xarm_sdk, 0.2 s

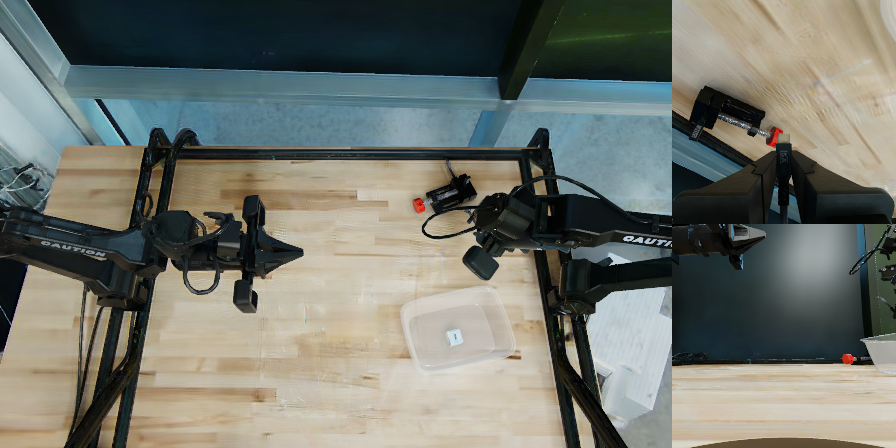R 193 -106 137, 30 -40 -87, 62 77 -14, 10. Camera 477 294 1032, 0 -42 -91, -100 0 0
arm.set_servo_cartesian([192.8, -106.4, 136.9, -170.7, 28.5, 145.9])
arm.set_gripper_position(111)

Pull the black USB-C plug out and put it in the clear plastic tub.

arm.set_servo_cartesian([193.9, -78.4, 134.7, -171.8, 23.3, 149.5])
arm.set_gripper_position(0)
